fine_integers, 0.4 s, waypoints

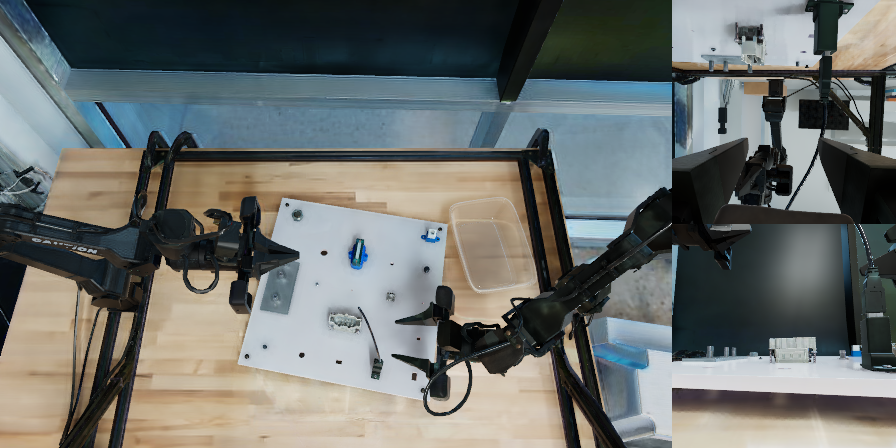R 359 102 149, 94 -15 -31, 15 99 -2, 55. Camera 461 294 1020, 1 -43 -90, -100 0 -1
35887,10191,14874,1243,18786,-1247,5516

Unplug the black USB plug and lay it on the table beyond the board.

35960,11594,12512,1406,19058,-1324,4963
